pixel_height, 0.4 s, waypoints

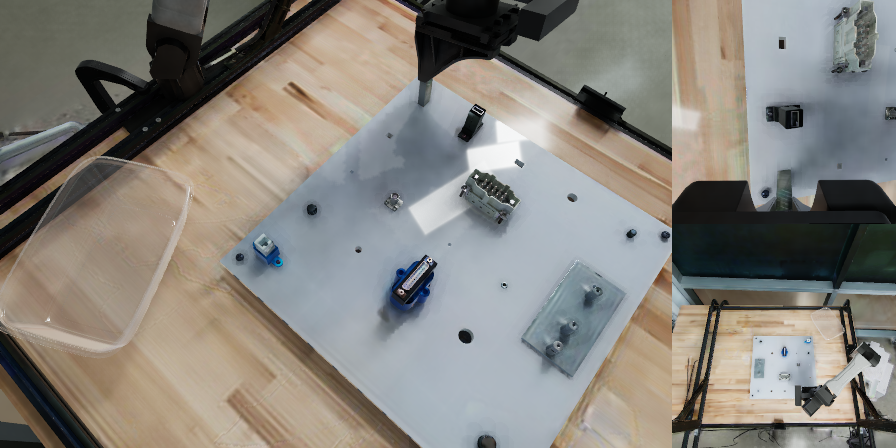R 117 460 453, 1 95 -30, -65 -22 -72, 13. Camera 534, 0 89 45, 100 0 0

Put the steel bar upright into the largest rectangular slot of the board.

R428079063532500502487
